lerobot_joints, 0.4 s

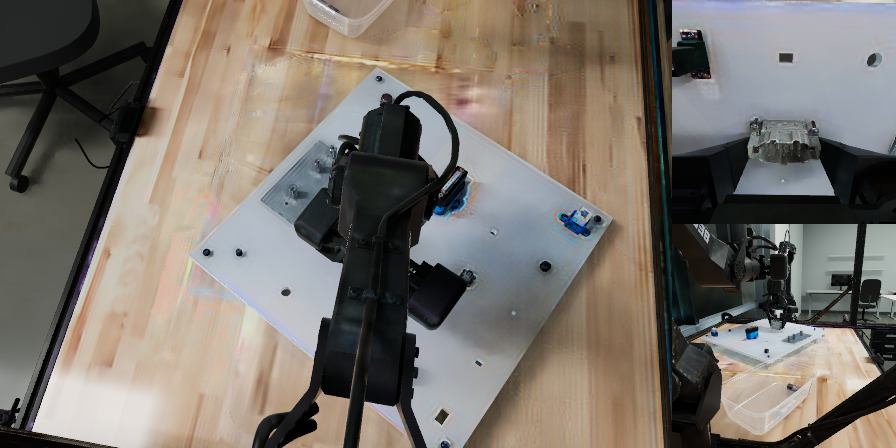R joints 1 90 55 -52 3 28, 268 -5 62, 6 -6 -100, 47 88 -3, 64. Camera 50 10 708, 39 6 -92, 17 -99 1
{"j1.pos": 0.9, "j2.pos": 89.8, "j3.pos": 55.4, "j4.pos": -52.1, "j5.pos": 3.4, "j6.pos": 28.5, "grip.pos": 80}

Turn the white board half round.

{"j1.pos": -5.3, "j2.pos": 86.3, "j3.pos": 52.6, "j4.pos": -49.7, "j5.pos": 1.3, "j6.pos": 3.6, "grip.pos": 29}
